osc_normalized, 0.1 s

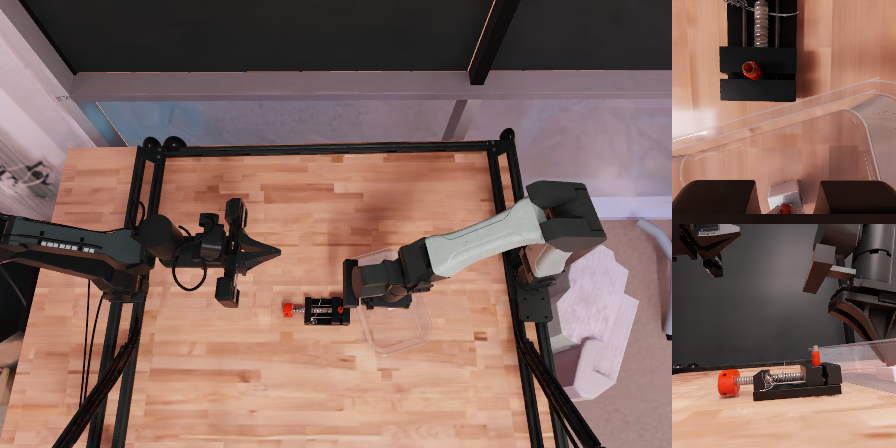R 308 50 38, 24 -1 -97, 0 -100 0, 9. Camera 443 304 1081, -1 -38 -92, -100 1 1

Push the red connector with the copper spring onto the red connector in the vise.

[-0.002, -0.001, 0.067, 0.000, 0.000, 0.000, 1.00]
